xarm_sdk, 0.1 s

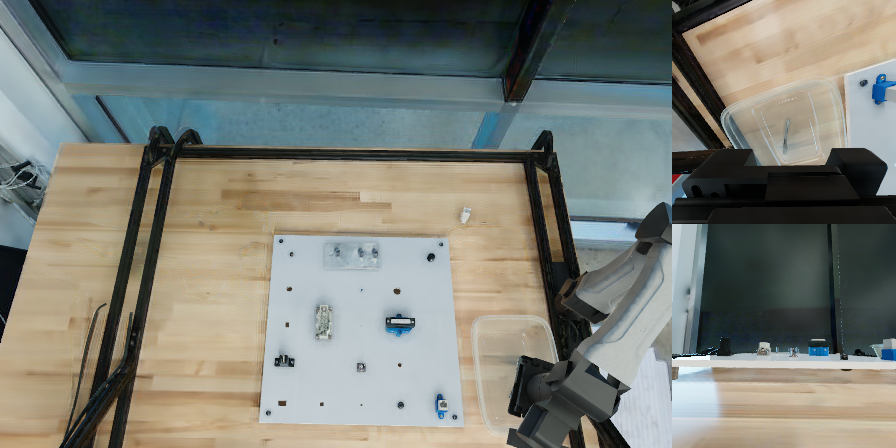R 123 139 82, -3 -8 -100, 95 -30 0, 33. Camera 484 285 1009, 0 -42 -91, -100 -2 1
arm.set_servo_cartesian([122.6, 139.1, 82.3, -179.8, 5.1, 72.5])
arm.set_gripper_position(379)

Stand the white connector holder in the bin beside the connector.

arm.set_servo_cartesian([123.6, 108.9, 109.4, -180.2, 3.6, 66.6])
arm.set_gripper_position(524)
